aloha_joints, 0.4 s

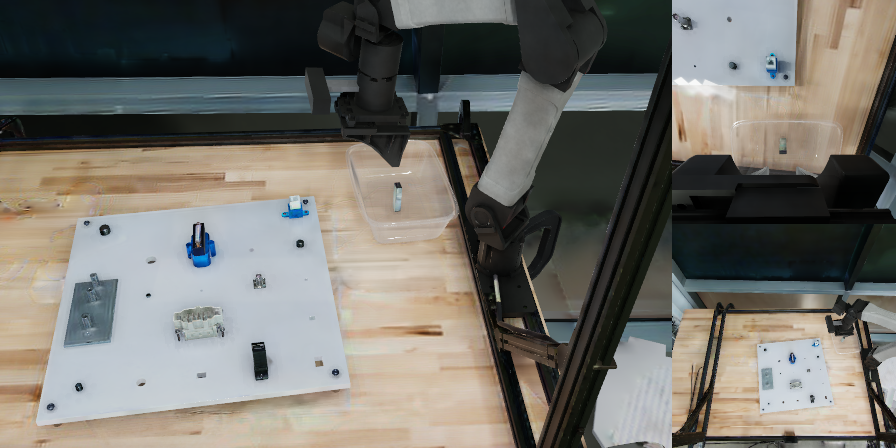R joints -41 80 62 -68 -4 -47, 148 -154 120, 10 1 -99, 12 -99 0, 41. Camera 264 754 762, -2 -76 -66, -100 3 0
[-0.711, 1.395, 1.080, -1.188, -0.072, -0.827, 0.56]

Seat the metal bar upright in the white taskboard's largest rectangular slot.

[-0.702, 1.457, 1.015, -1.136, -0.017, -0.828, 0.56]
